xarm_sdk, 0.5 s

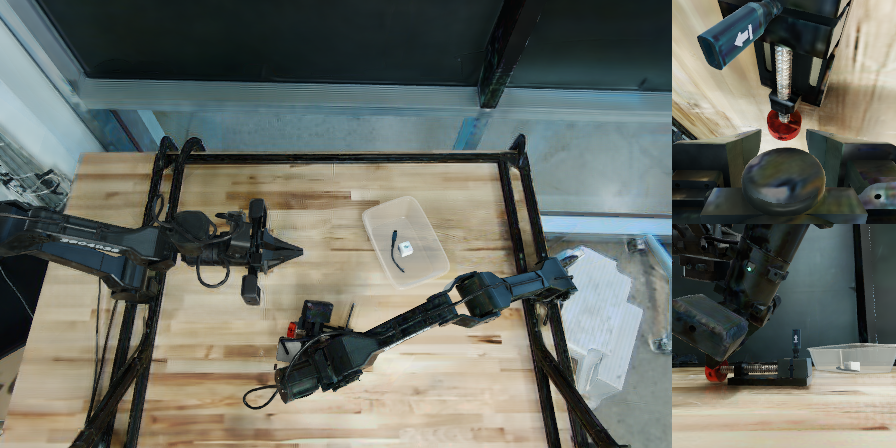R 555 105 42, 47 -49 -74, 20 87 -45, 43. Camera 468 304 1028, 0 -43 -90, -100 0 0
arm.set_servo_cartesian([555.2, 105.5, 42.2, -148.6, 30.5, -175.8])
arm.set_gripper_position(454)

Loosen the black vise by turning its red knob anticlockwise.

arm.set_servo_cartesian([562.3, 98.7, 30.2, -148.5, 30.3, -175.5])
arm.set_gripper_position(464)
